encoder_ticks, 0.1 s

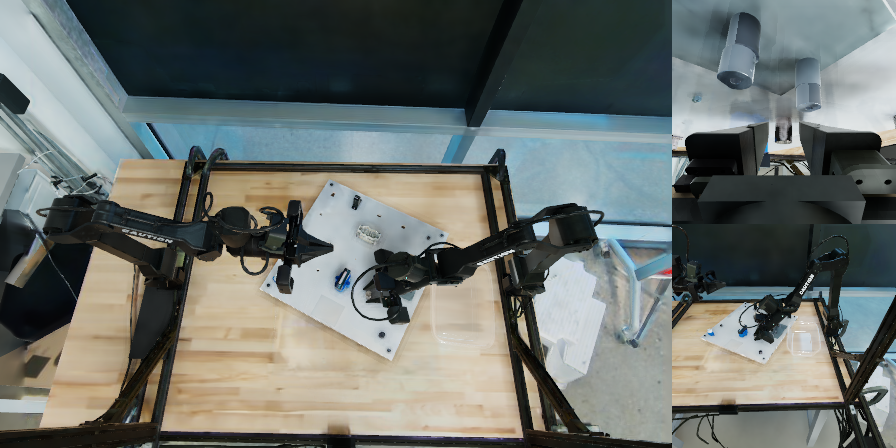R joints 4 96 35 18 -4 -5, 391 39 39, 71 12 -69, -18 98 -1, 29. Camera 472 307 1023, 1 -43 -90, -100 -2 0
2092,3142,2448,2248,1998,1991,29

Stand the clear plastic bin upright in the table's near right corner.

2090,3113,2446,2224,1996,1989,30
